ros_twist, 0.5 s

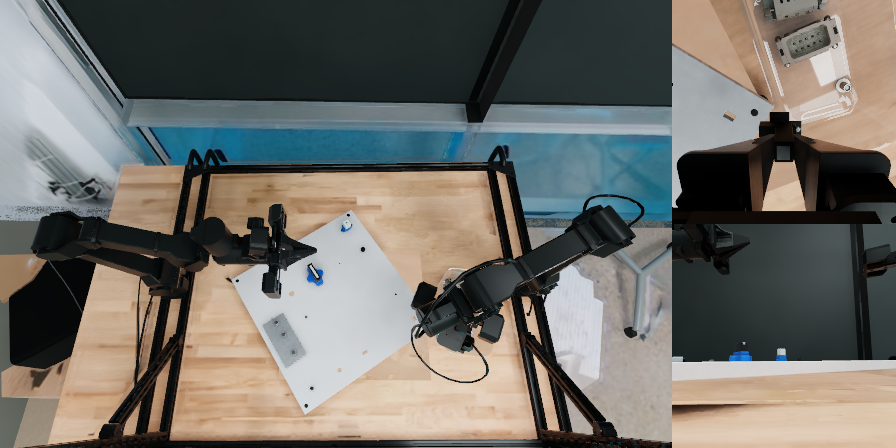R 234 109 121, -1 -1 -100, -91 42 0, 13. Camera 478 300 1028, 2 -43 -90, -100 -1 -1

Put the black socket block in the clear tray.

twist: {linear: {x: -0.122, y: -0.024, z: -0.020}, angular: {x: 0.01, y: 0.00, z: 0.58}}
gripper: {position: 0.000}
